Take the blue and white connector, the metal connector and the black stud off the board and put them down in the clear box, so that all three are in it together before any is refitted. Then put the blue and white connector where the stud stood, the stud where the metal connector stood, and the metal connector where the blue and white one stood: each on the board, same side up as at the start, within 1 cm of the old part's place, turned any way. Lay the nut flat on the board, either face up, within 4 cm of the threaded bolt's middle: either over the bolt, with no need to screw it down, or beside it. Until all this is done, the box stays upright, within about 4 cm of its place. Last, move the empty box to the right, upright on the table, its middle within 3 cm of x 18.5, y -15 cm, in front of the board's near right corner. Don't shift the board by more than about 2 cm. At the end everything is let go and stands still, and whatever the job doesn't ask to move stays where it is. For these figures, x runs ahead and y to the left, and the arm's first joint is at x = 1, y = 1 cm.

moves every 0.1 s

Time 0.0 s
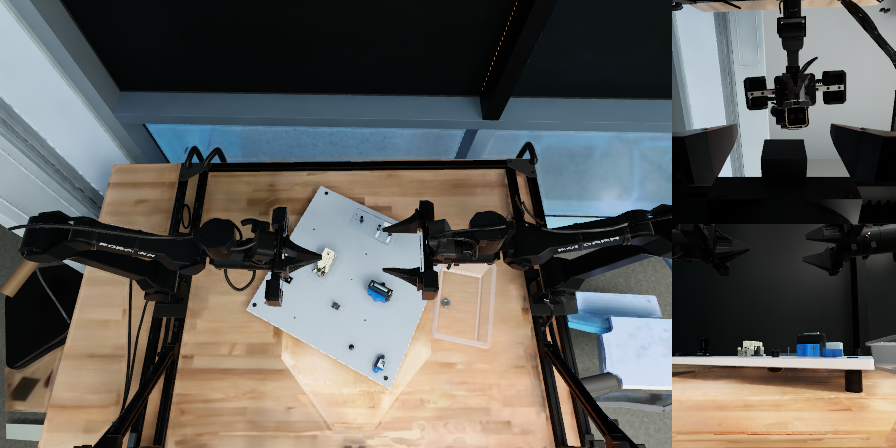C564 R511697335401512506494496400080

R501507494505496495460
R502513487509491490460
R504521480511488487472
R505526476511488487492
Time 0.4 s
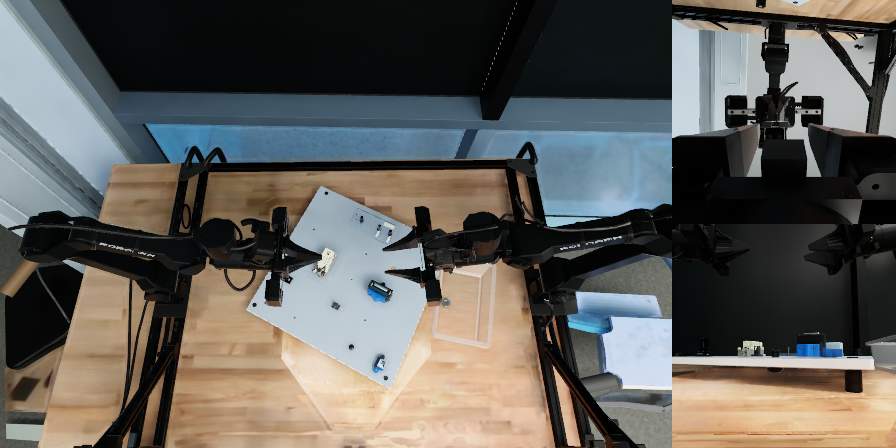C564 R512701331403523498504505400041

R505527474512489488500
R504527476512489488500
R505527475511489487500
R505528476511489487500
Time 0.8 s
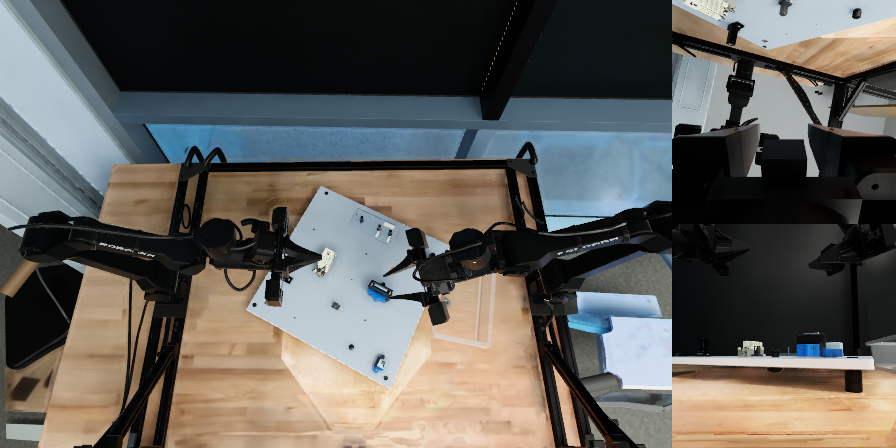C564 R514713319411543486524519405041

R505528475512489487500
R505529476512489487500
R505527475511489487500
R506528476511489487500
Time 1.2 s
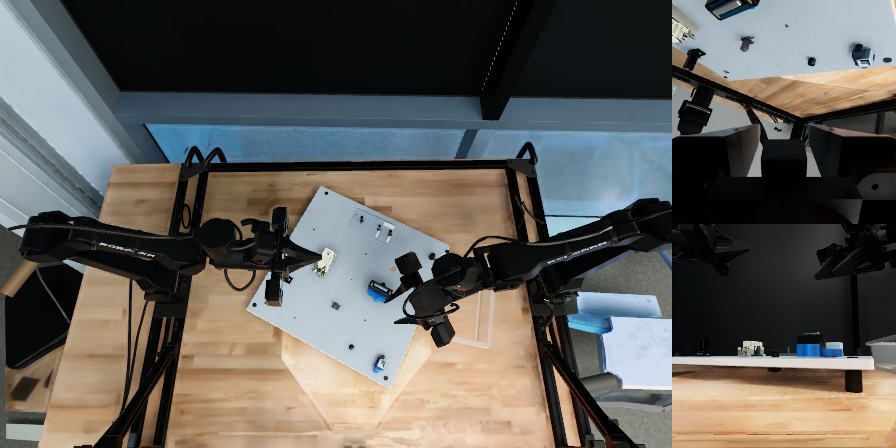C564 R516724310423561481543527414041

R505527476512489487500
R506528475512489487500
R505527476511489488500
R505526477511489488500
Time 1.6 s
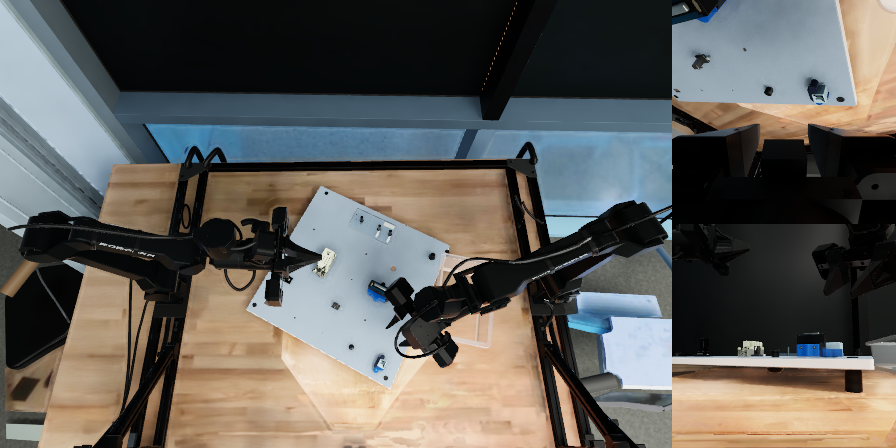C564 R518735300439577480561529426041

R504516486507493492500
R503513488506494494500
R502513488506495494500
R503514487506495493500
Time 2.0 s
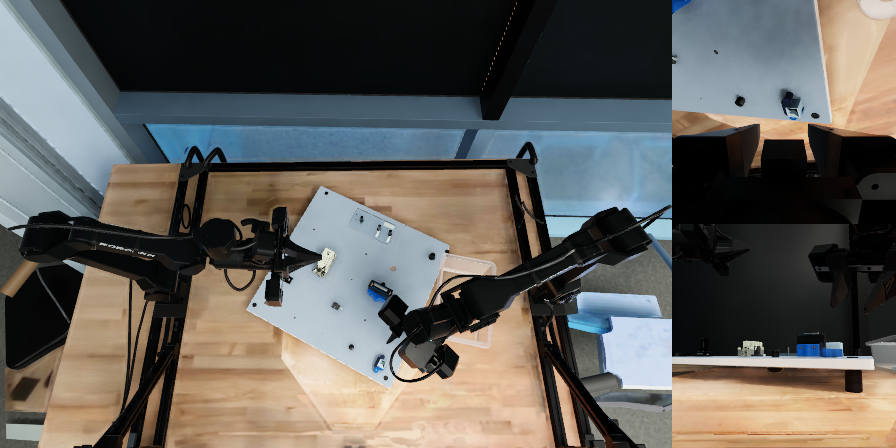C564 R519740295449584482570529435041

R503512491505495494500
R501506495502497497500
R501505495502497497500
R502506495503497497500
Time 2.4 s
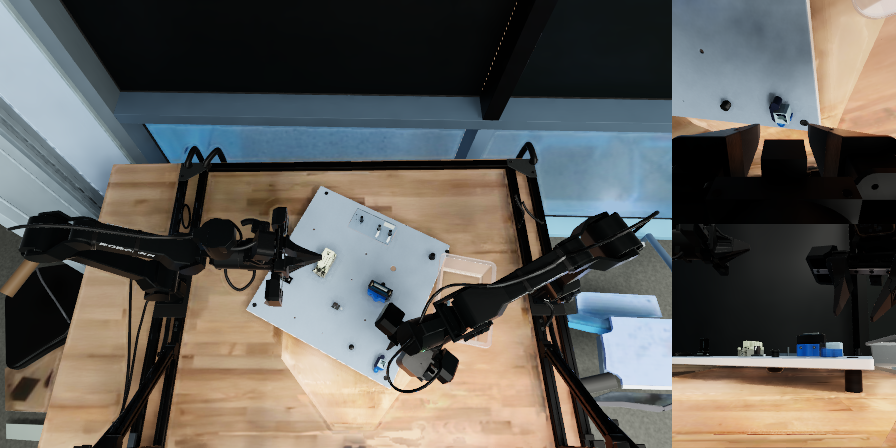C564 R520743293455588484575528439041

R502506495504497496500
R501505495504497496500
R501505496503497497500
R502505496503497497500
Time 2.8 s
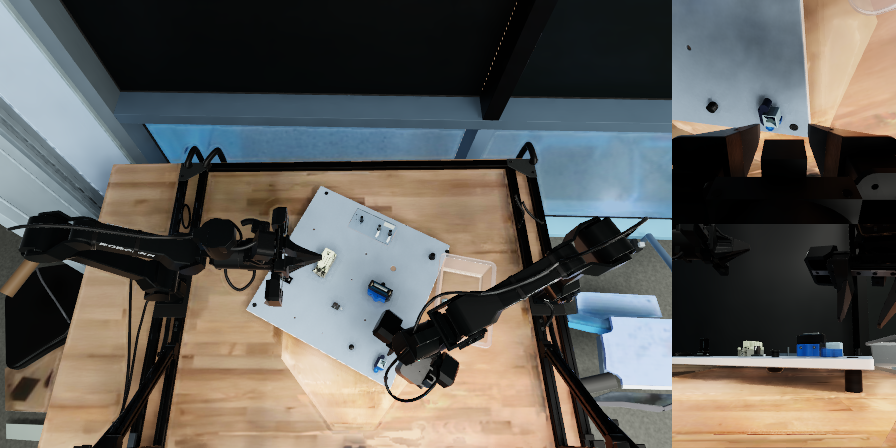C564 R520745291459590485578526443041

R502505496503497497500
R501503497502498498500
R500502499
hold
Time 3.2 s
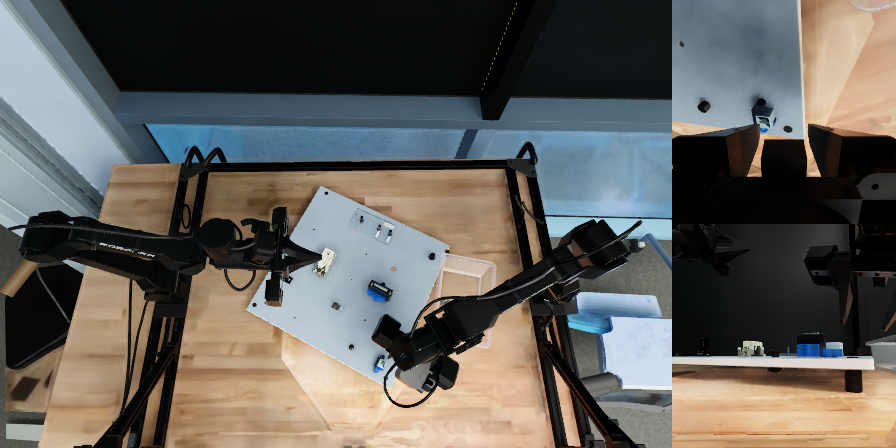C564 R520746290462592487581526447041

hold
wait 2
R496500500503500493500
R492501501506500487500
R490501502507501484500
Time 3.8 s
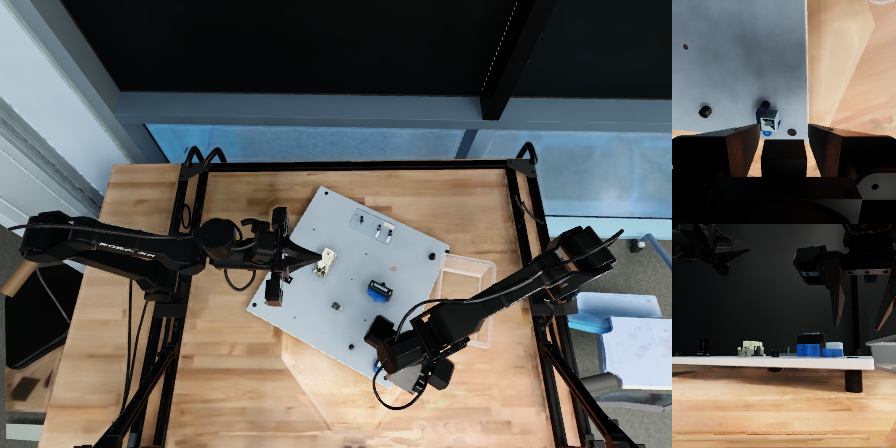C564 R518746290473596492583519447041

R490503501507501484500
R490503501507501484500
R491504500507500484500
R491508500506500488500
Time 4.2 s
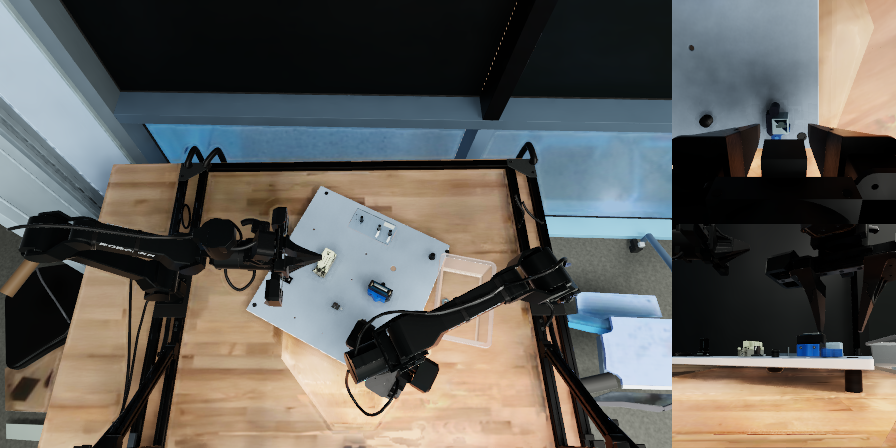C564 R514748290494600500585505447041

R492510500504500491500
R495513500502500495500
R499513500
R500510499
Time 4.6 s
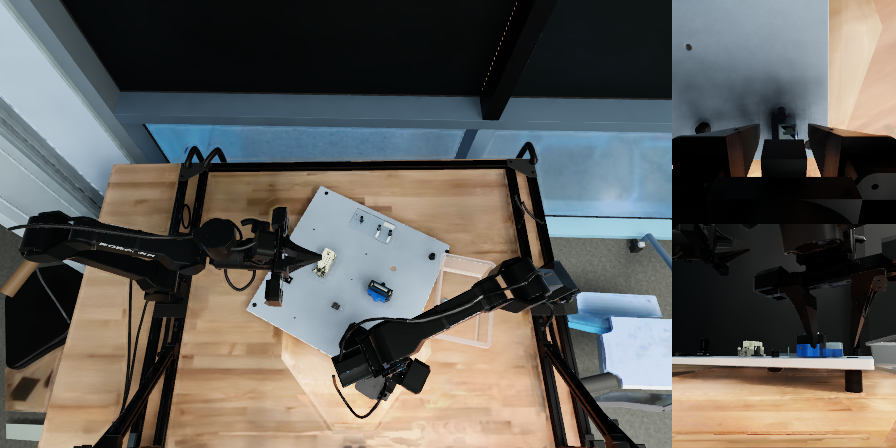C564 R512752291501600503585501447041

R500507499
R500503500500500500469
R500502500500500500469
R500500500500500500480
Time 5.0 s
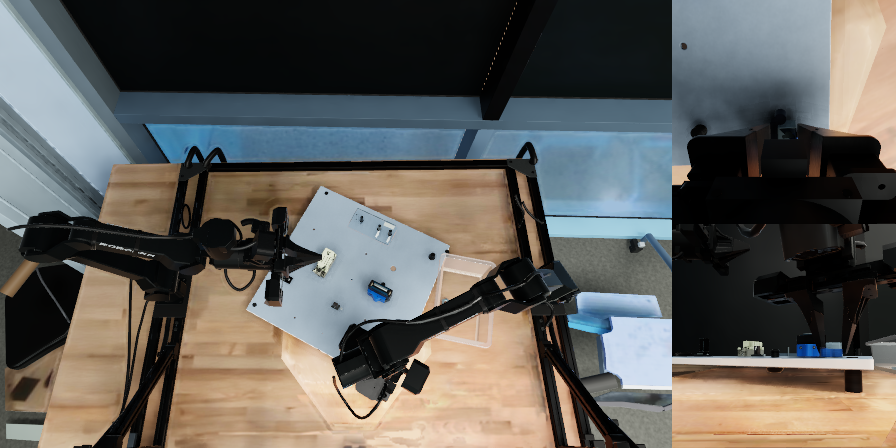C564 R512753290500600503585501448022

R501501501500500500489
R500501501500500500489
R500501500500500500489
R501495500
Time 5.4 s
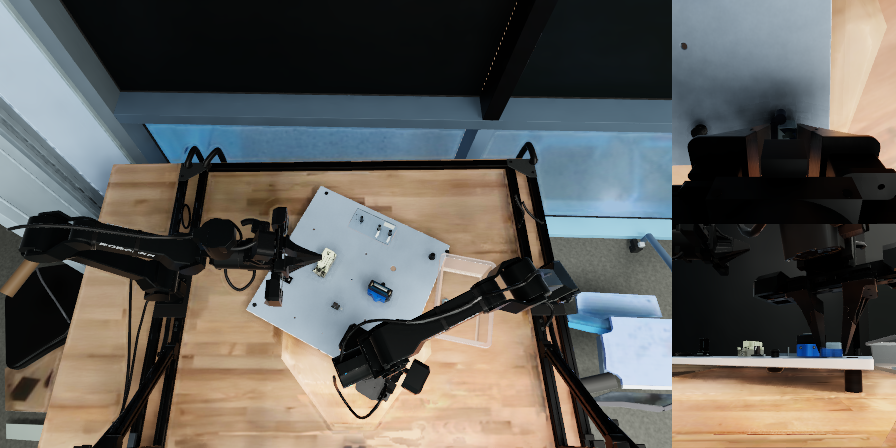C564 R512753291500600503585501448022

R501490500
R500480500
R500472500
R500482500
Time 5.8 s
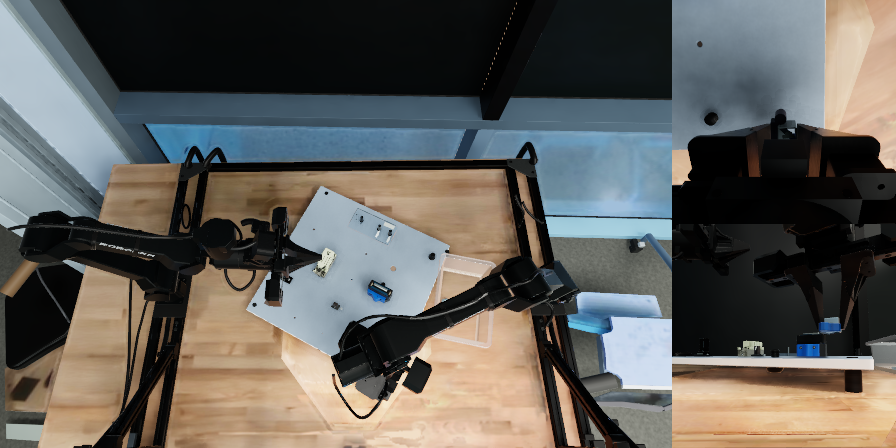C564 R512746290500600503585501448022

R500494500
hold
hold
hold
R508500506500507500490
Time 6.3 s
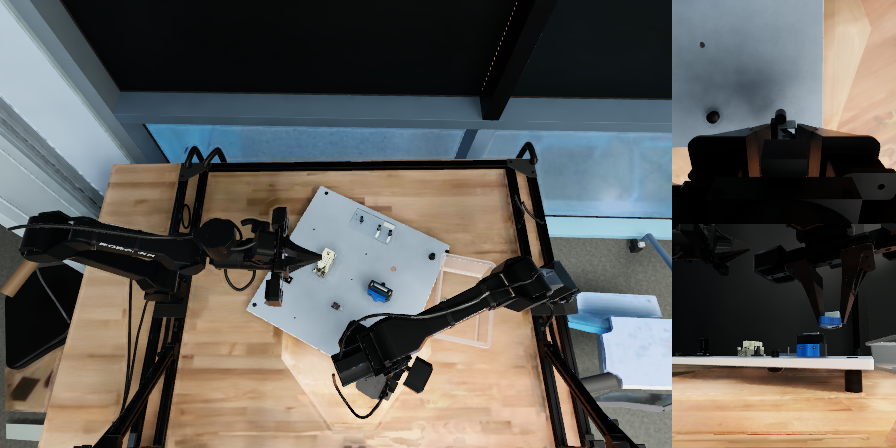C564 R512745290500600503585501448022

R515499510499514500490
R522499516500518500490
R526498519500518500490
R529498520500517500490
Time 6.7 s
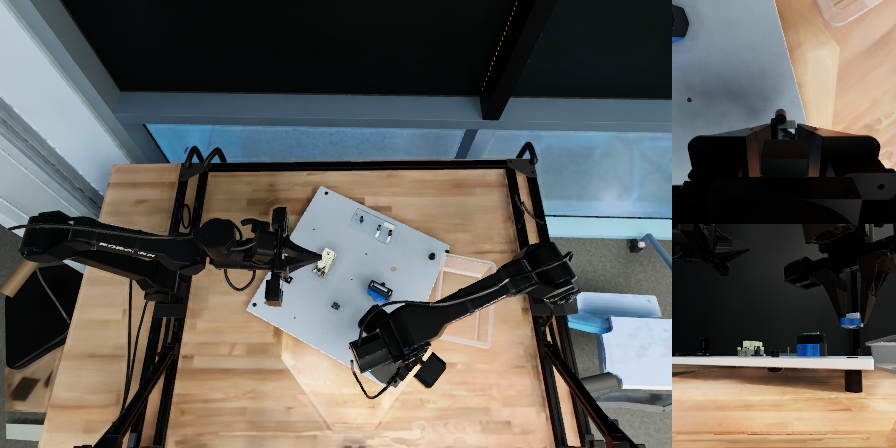C564 R522744296501600503570502429022

R529497520499517500490
R528497520499517500490
R528497521500517500490
R529498521500517500490
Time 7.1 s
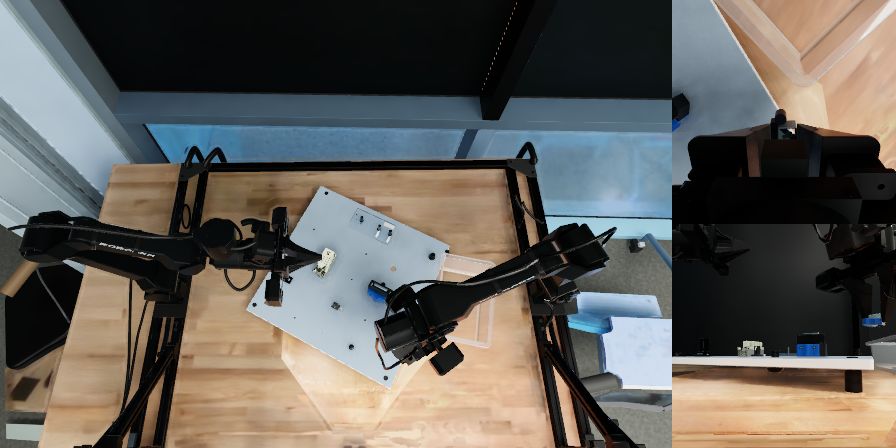C564 R534742304501600503552502415022

R529498520500517500490
R529498520499517500490
R529498520499517500490
R529499521500518500490
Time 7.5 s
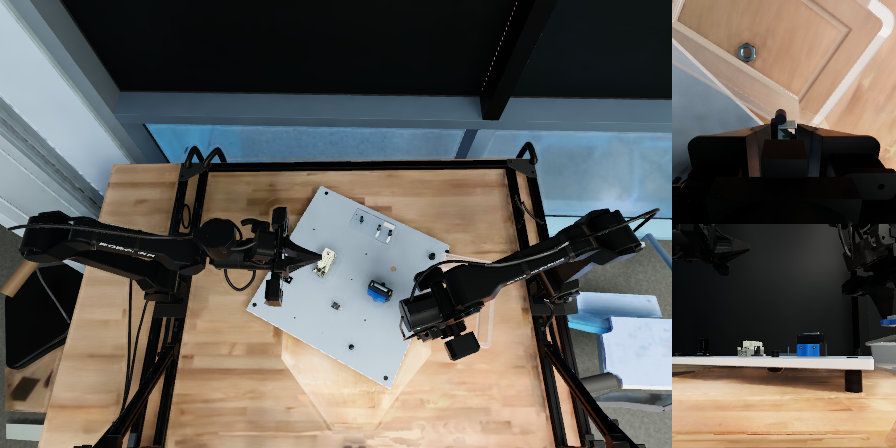C564 R546741311501600502530502405022

R529500521500517500490
R528503520500517500490
R528505520500517500490
R527510519500518500490
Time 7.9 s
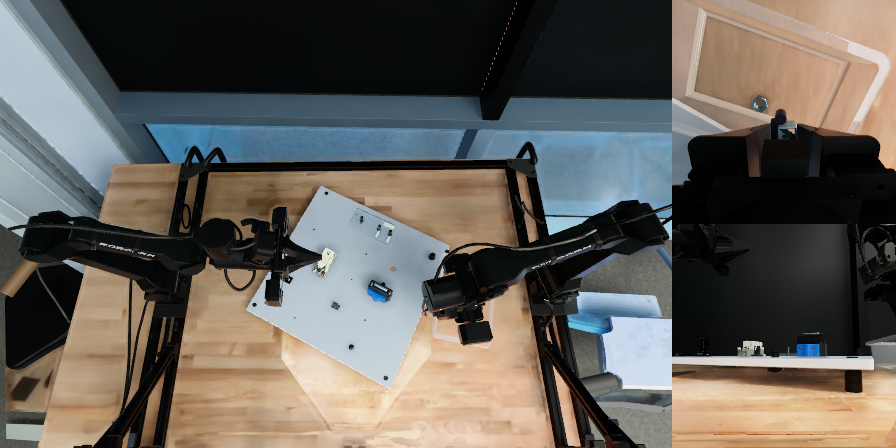C564 R557742319502600502507502400022

R527515519500518500490
R522521516500517500490
R516524512500515500490
R510517507500510500490
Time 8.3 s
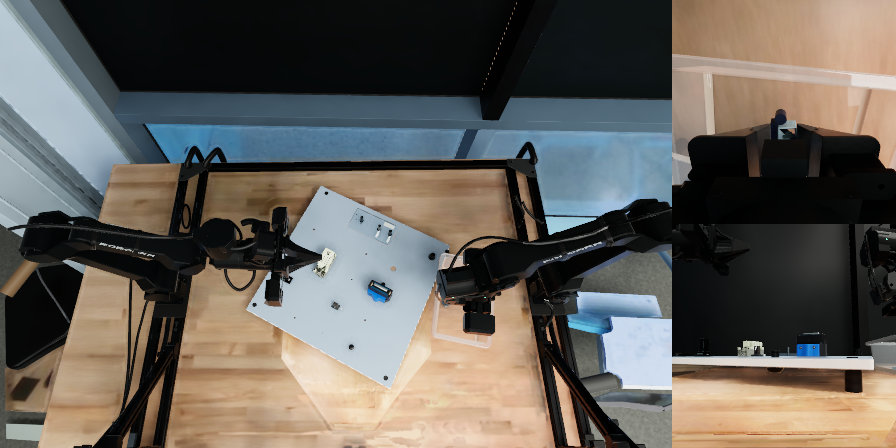C564 R565750324502600502484502401021

R505515504500506500490
R502516502500504501490
R502516501500503501490
R502512501500503500490
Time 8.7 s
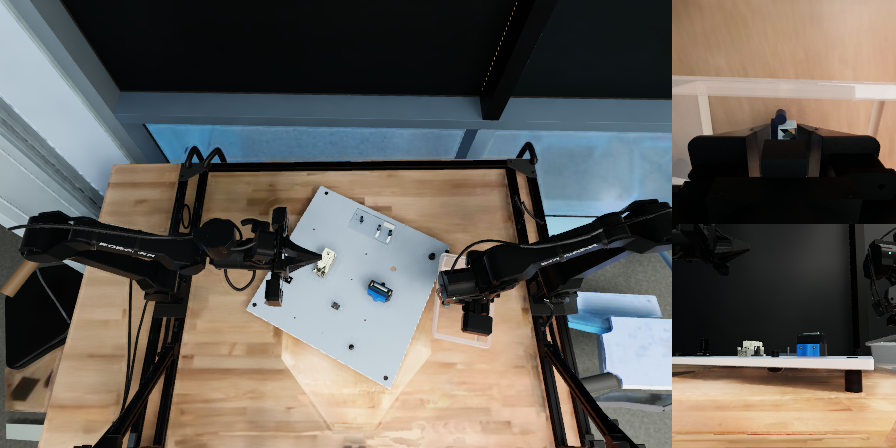C564 R566755325501600502480502402021

R501510501
R500508501
R501507501
R500506500
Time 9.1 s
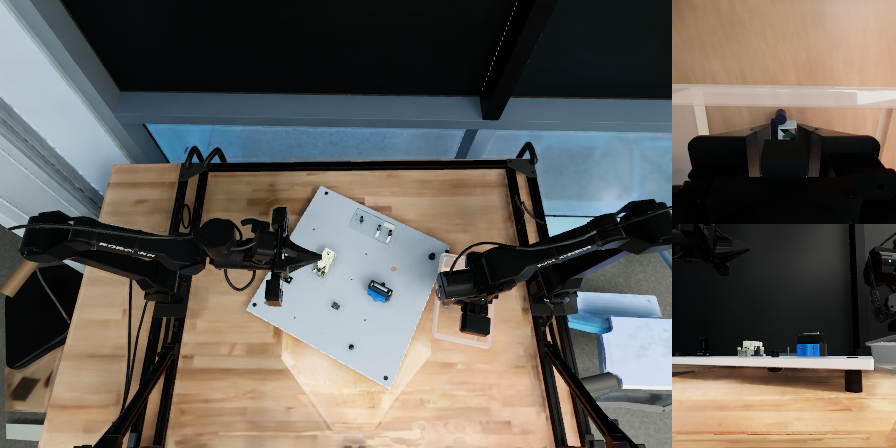C564 R567759325501600502478502402021

R501507500
R500507500
R500505500
R501502501
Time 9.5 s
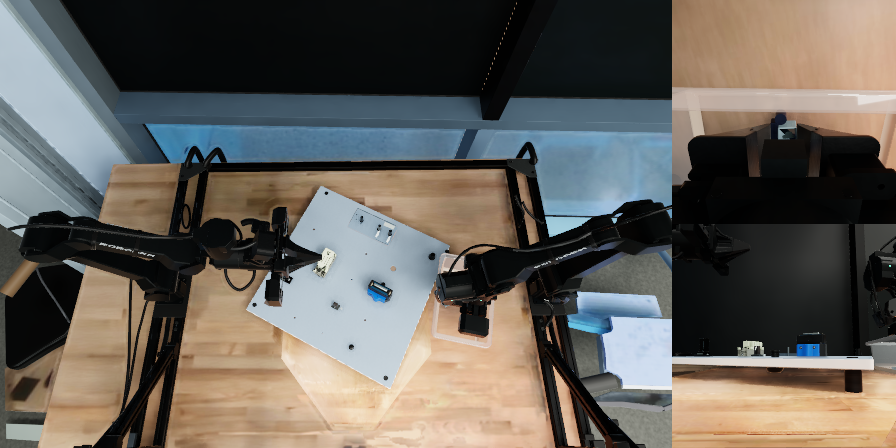C564 R567761325501600502478502402021

hold
hold
hold
hold
R500501499500500500514
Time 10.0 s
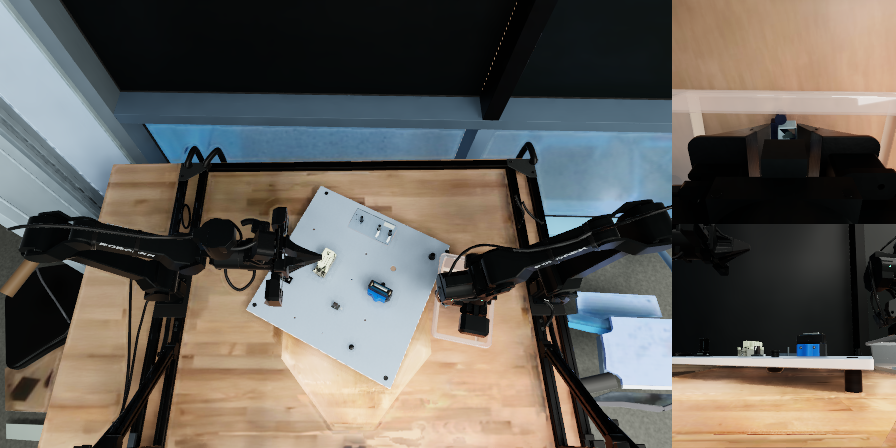C564 R567761325501600502478502403021

R500500500500500500510
R500500500500500500507
hold
hold
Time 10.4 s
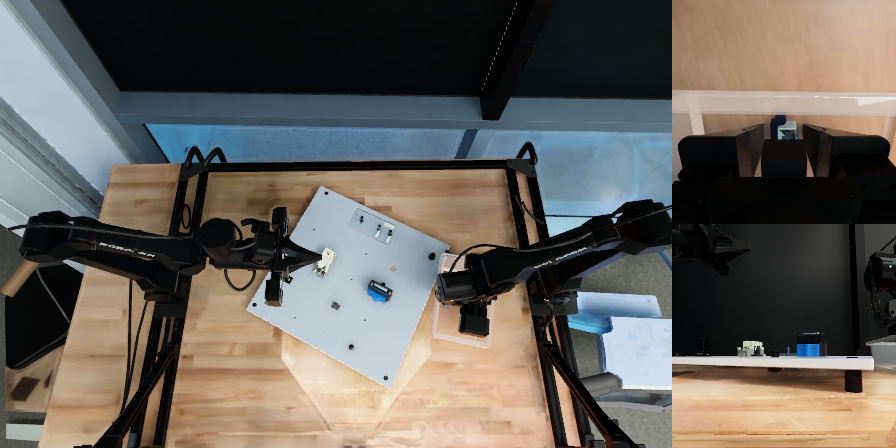C564 R567761325502600502478502402031

hold
R499492500
R500484500
R495474499500502503500
R491470499500504505500
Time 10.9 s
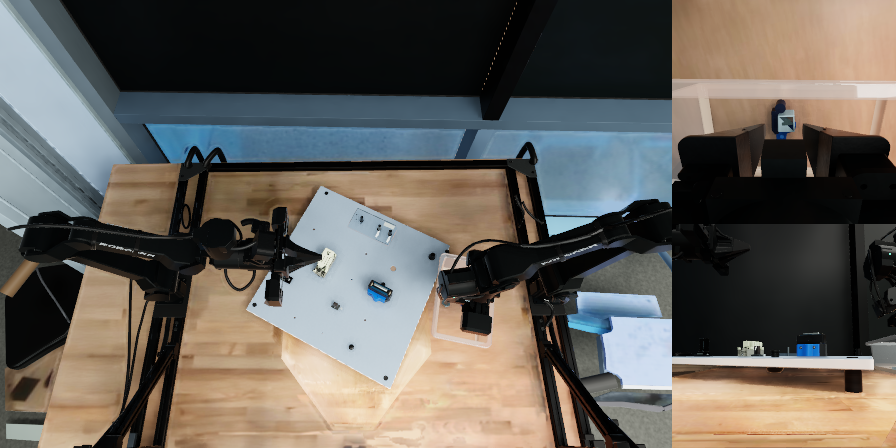C564 R566755325501600502478502403031

R483471499499505507500
R478474498499504507500
R473479497500504507500
R470482497500504507500
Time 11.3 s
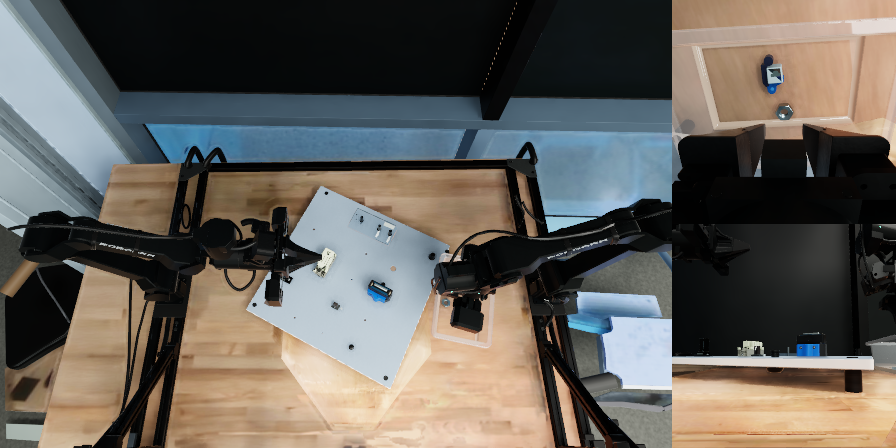C564 R558745324491600503472500404031

R468487497500505507500
R466489497500505507500
R466492496500505507500
R466494496500504507500
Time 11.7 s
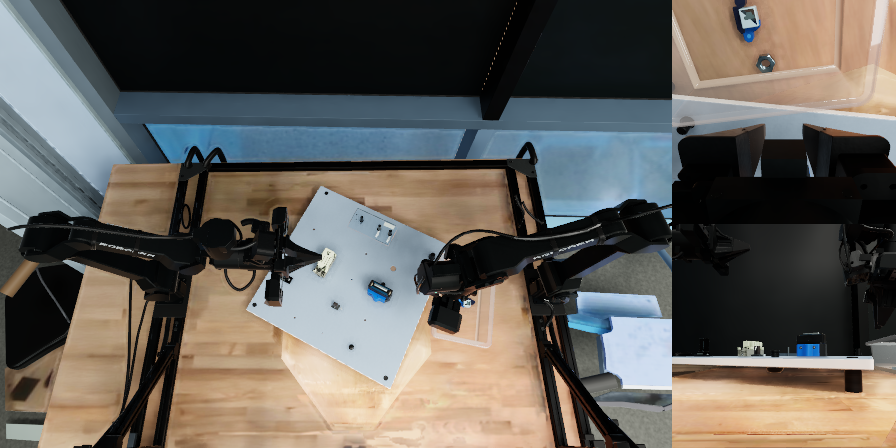C564 R543741323481598504465497406031

R466495497500505507500
R465495497500505507500
R466496496500505507500
R465496496500504507500
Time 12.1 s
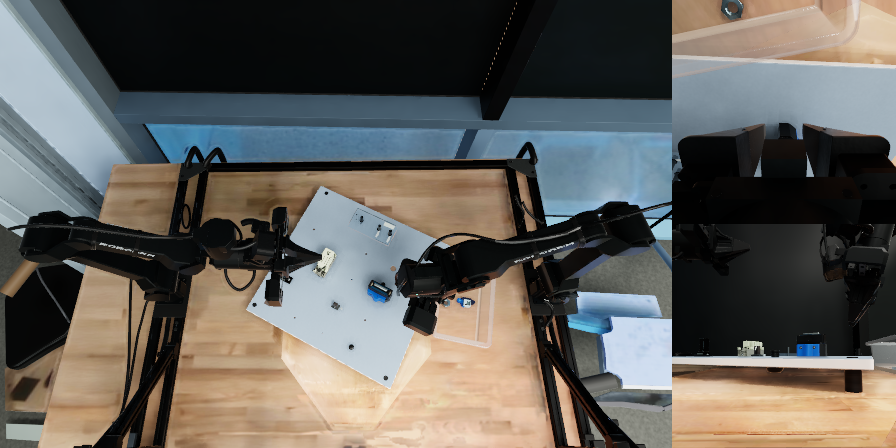C564 R529739322472596506460494409031

R465496496499504507500
R465495496499504507500
R465497497500505507500
R465498498500505507500
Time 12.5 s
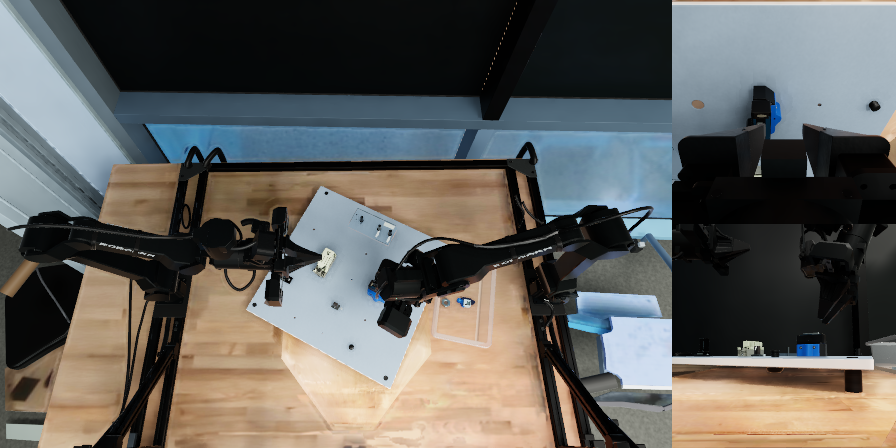C564 R515739322463593508455490411031

R465501498500505507500
R467502498500504507500
R479502499500503504500
R484503499500503503500
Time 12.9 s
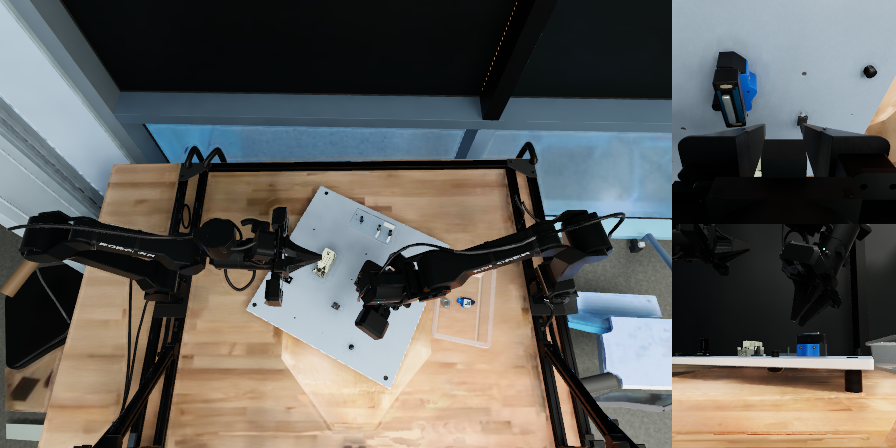C564 R505740321457590511452487413031

R483505499500502503500
R483505500500502504500
R486505500500502503500
R492502500
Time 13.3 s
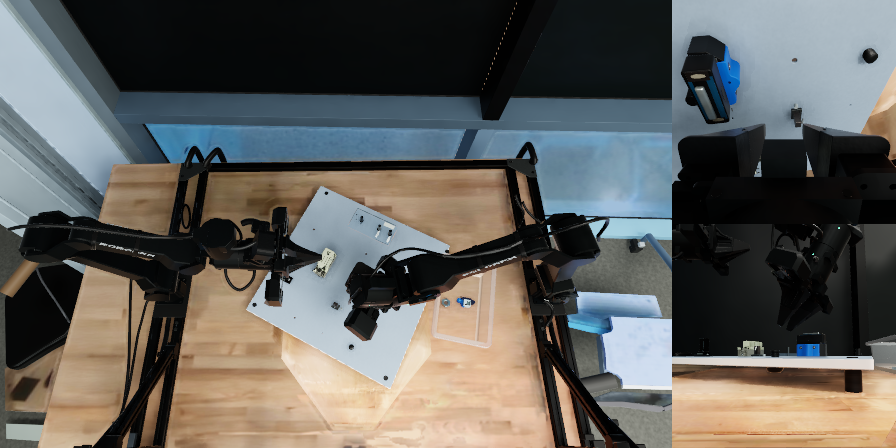C564 R499742322454588512450486415031

R494503500499501502500
R495504501499501502500
R495505500500501502500
R496505500500501502500
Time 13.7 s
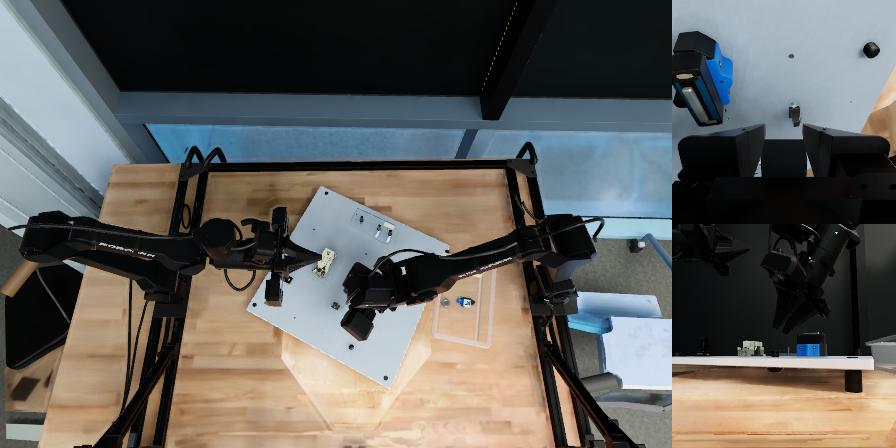C564 R497743322452587513449484415031

R495504500500502502500
R495504500
R496503500500501502500
R498502501
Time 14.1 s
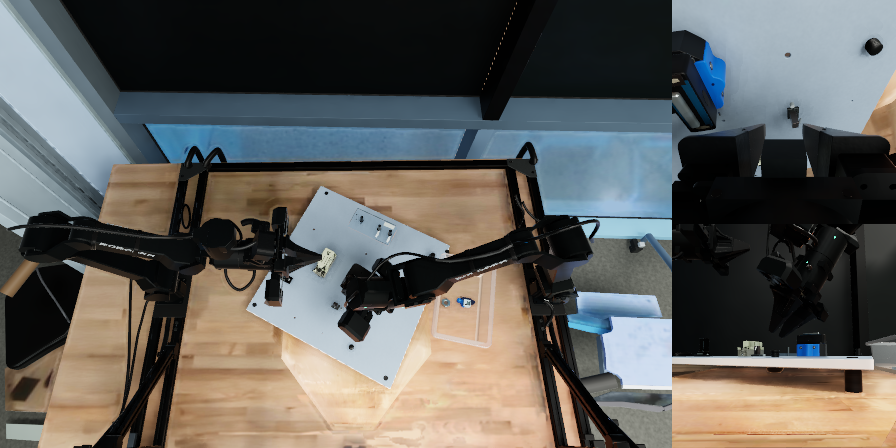C564 R495745322450585514448483416031

hold
hold
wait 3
R494500499501500493500
R489501498502499486500
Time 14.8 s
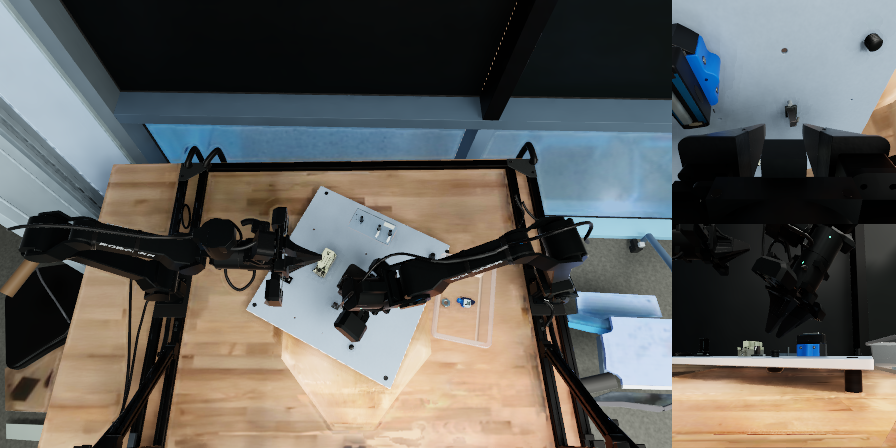C564 R494745322454588514447486416031

R486502498502498482500
R486505498502498482500
R488508500502498486500
R489511500502499489500
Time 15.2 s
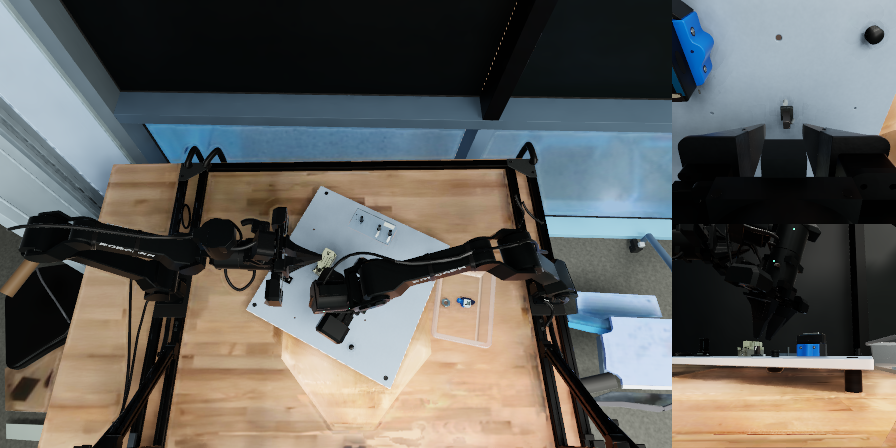C564 R489748322475595516447500415031

R493514501501500494500
R496513501
R497510501
R498507501
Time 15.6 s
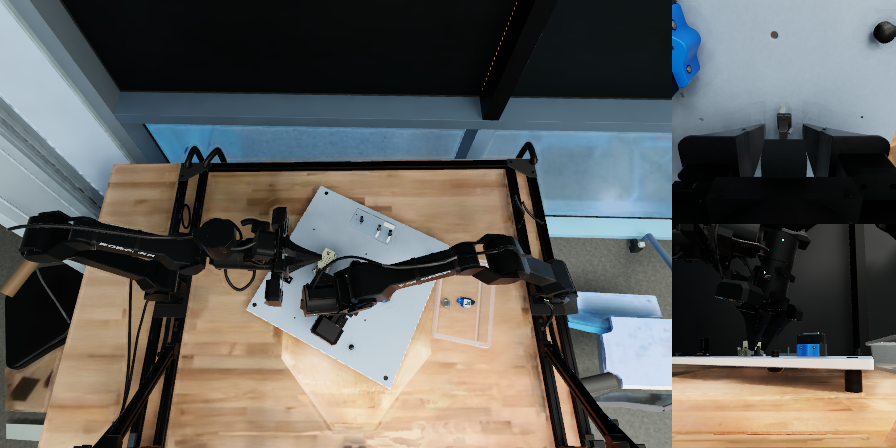C564 R487752322478596516447502415031

R499503500500499500469
R500502500500499500469
R500501500500500500482
R501501501500500500490
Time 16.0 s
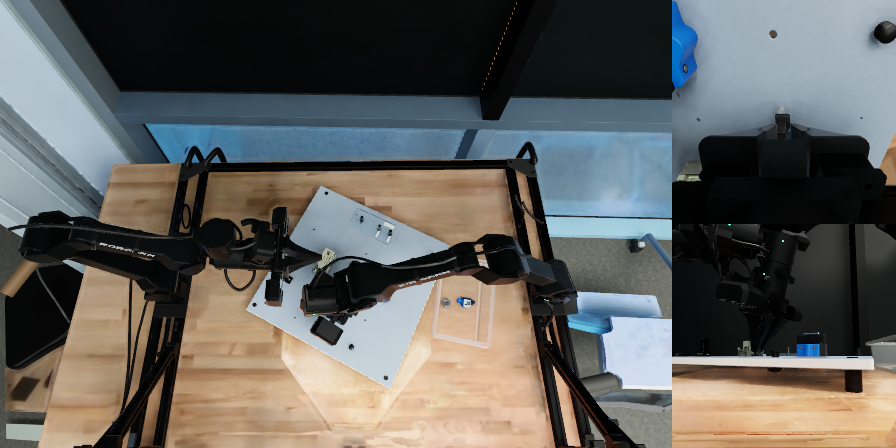C564 R487753322477596516448502415011

R501501501500500499490
R501501500500500499490
R501494499
R504490499
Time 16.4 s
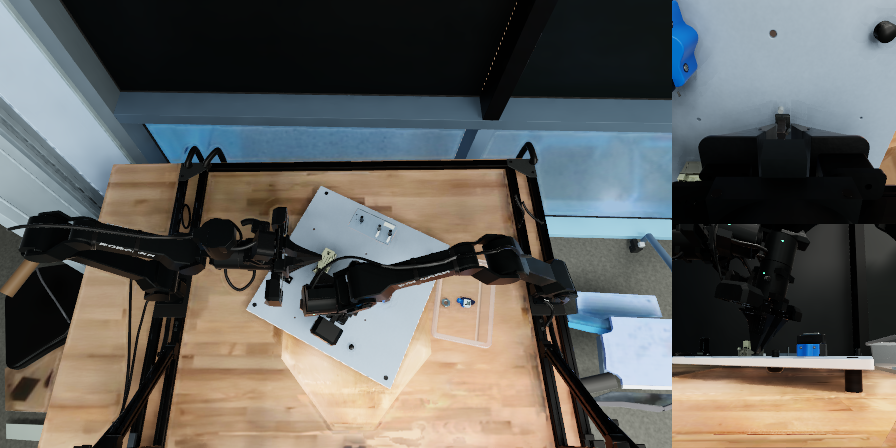C564 R487752322478596516448502415011

R506481498
R507473496
R504483497
R501494499
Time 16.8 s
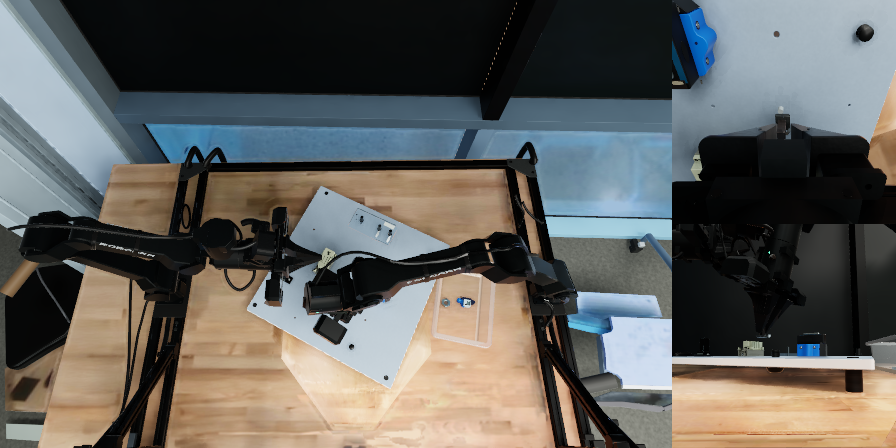C564 R489744321478596516448502414011

hold
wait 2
R508499502500499500490
R517497505500497500490
R525495507500496500490
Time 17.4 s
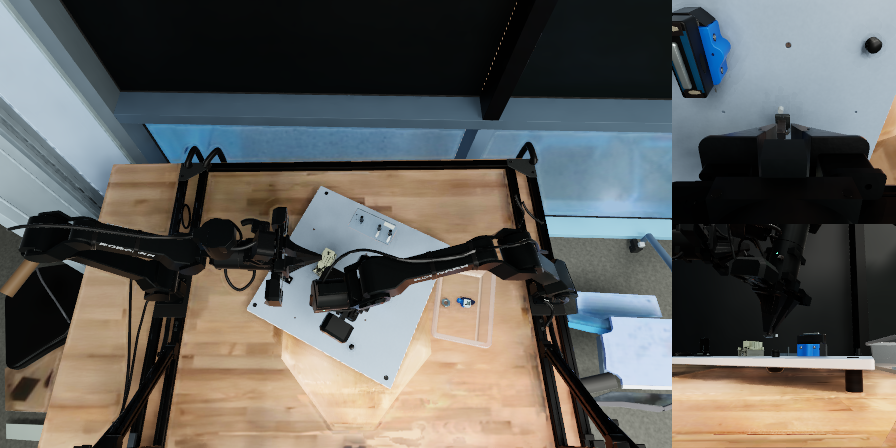C564 R492744322478596516449502414011

R530493508500496500490
R533493508500496500490
R533494508500496500490
R533494508500496500490
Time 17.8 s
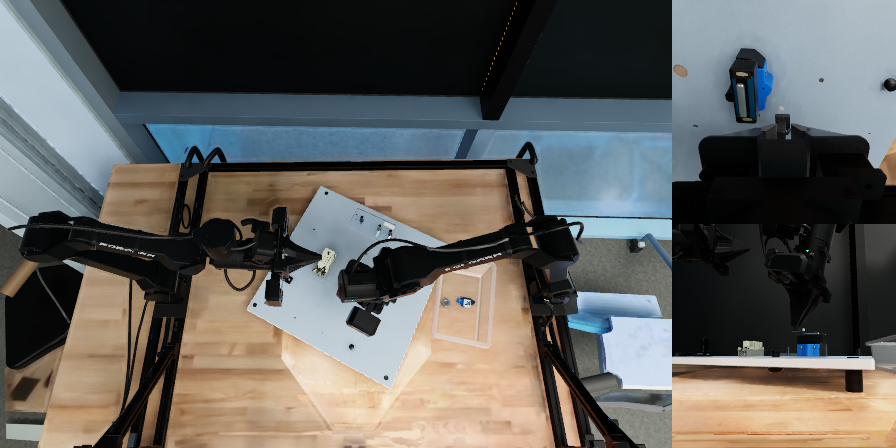C564 R506740325477596514454502411011

R533494508500496500490
R533493508500496500490
R533493508500496500490
R533493508500497500490
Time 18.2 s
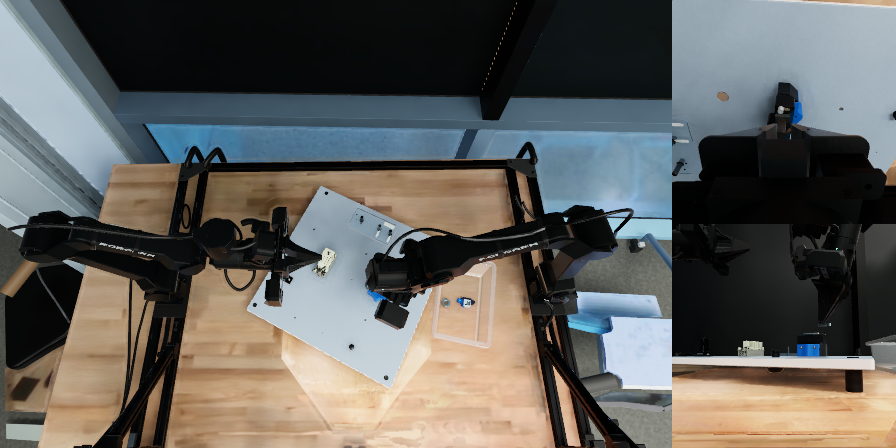C564 R520737328476596513459502409011

R533493508500497500490
R533494508500496500490
R533494508500496500490
R534495509500496500490
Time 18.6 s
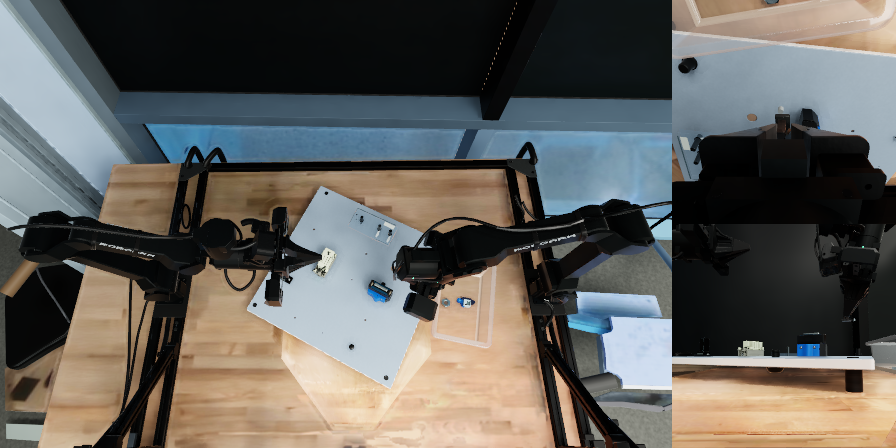C564 R533734330476596511463502407011

R534496508500496500490
R533500508501496500490
R533504508501496499490
R532510508500496500490
